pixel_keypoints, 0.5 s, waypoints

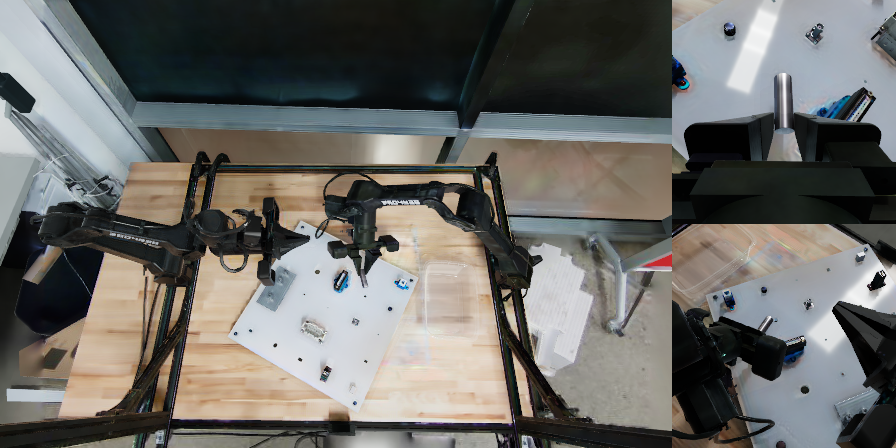R 71 129 1008, -2 93 37, -95 9 -30, 16. Camera 1037, 0 -42 -91

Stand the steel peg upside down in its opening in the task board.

R512485464504536492502543486
